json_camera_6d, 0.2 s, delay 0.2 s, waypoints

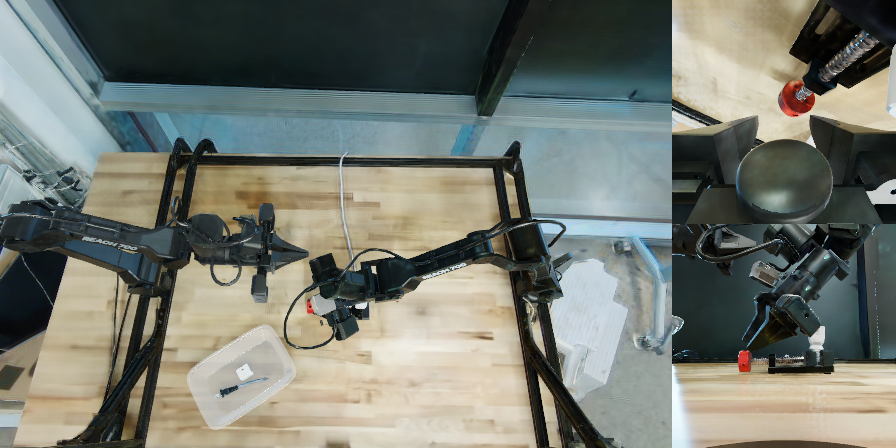R -51 180 987, -68 28 68, 34 94 -5, 48. Camera 1025, 0 -42 -91
{"arm": {"position": [-0.051, 0.180, 0.987], "rotation": [0.656, -0.194, 0.730, 0.338, 0.939, -0.054], "gripper": 0.048}}

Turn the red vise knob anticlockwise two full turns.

{"arm": {"position": [-0.053, 0.183, 0.995], "rotation": [0.657, -0.192, 0.729, 0.336, 0.940, -0.056], "gripper": 0.049}}
